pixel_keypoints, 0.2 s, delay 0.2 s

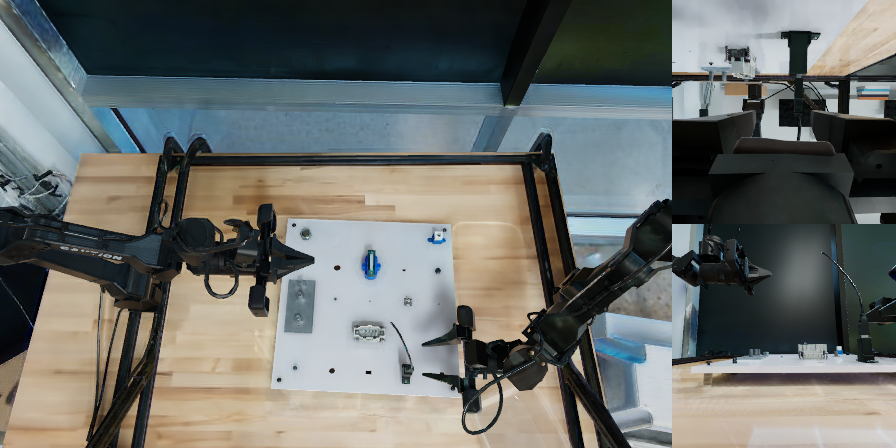R 175 257 904, -93 11 34, -4 91 -41, 50. Camera 1044, -2 -42 -91

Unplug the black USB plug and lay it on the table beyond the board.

R657708505591683504593735506
